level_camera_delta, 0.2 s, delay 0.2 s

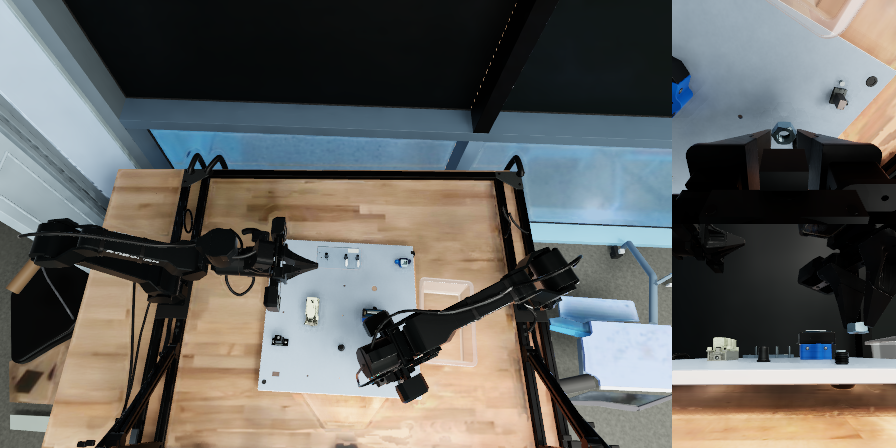R 114 1002 121, -18 98 -8, 44 0 -90, 22. Camera 1079, 0 91 42, 100 0 0

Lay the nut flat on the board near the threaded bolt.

R488516489501498500485
